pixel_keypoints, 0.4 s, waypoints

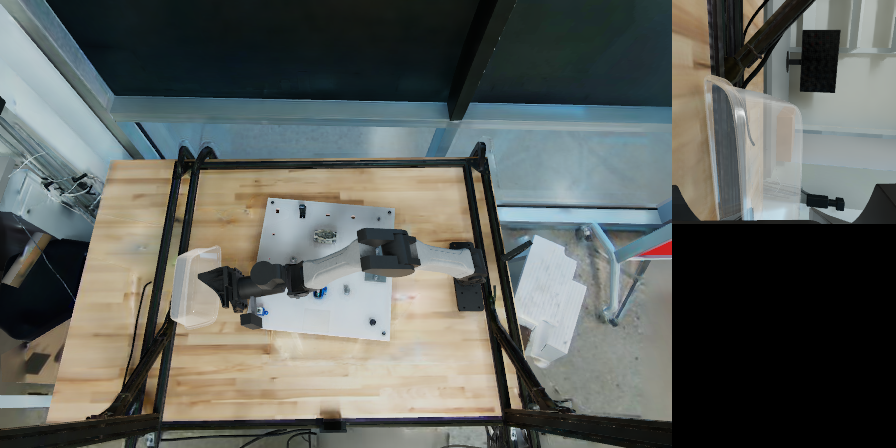R -329 137 993, -98 19 5, -12 -36 -92, 48. Camera 1078, 1 -40 -92

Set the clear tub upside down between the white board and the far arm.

R416546484388588504365575485
